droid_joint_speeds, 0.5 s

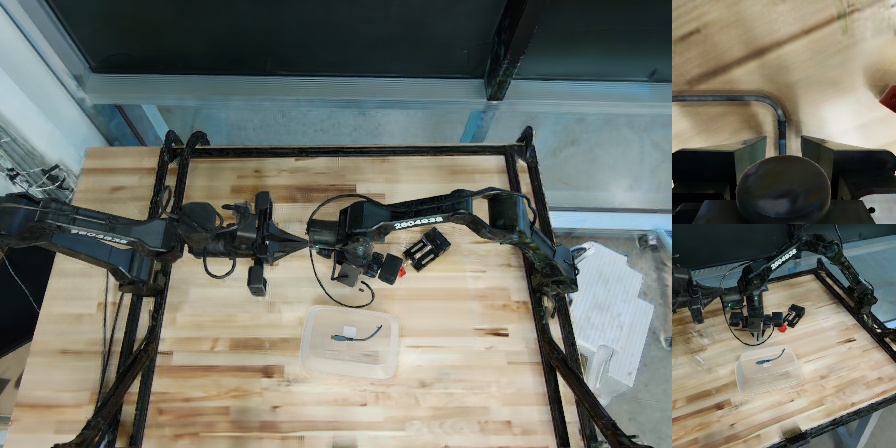R joints -5 130 101 -60 -1 -72, 432 -38 17, 1 3 -100, -92 40 0, 29. Camera 466 324 1030, 2 -43 -90, -100 0 -2

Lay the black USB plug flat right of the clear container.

[-0.05, -0.32, -0.12, -0.09, -0.12, 0.23, 0.62]
